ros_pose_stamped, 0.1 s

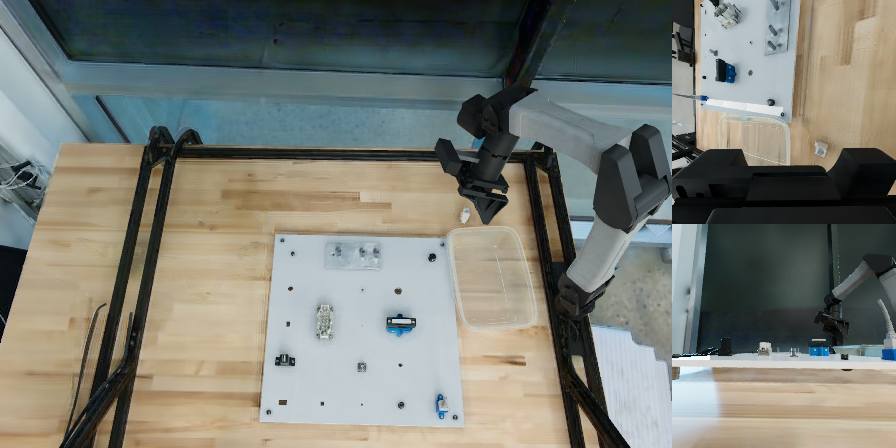R 179 -174 99, 24 46 -86, 7 -89 -45, 44. Camera 484 285 1009, 0 -42 -91, -100 -2 1
pose: {position: {x: 0.1785, y: -0.1737, z: 0.0989}, orientation: {x: -0.963, y: -0.004, z: -0.127, w: 0.236}}
gripper: {position: 0.0443}

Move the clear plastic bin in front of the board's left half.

pose: {position: {x: 0.1711, y: -0.1717, z: 0.0909}, orientation: {x: -0.963, y: -0.005, z: -0.114, w: 0.244}}
gripper: {position: 0.0455}
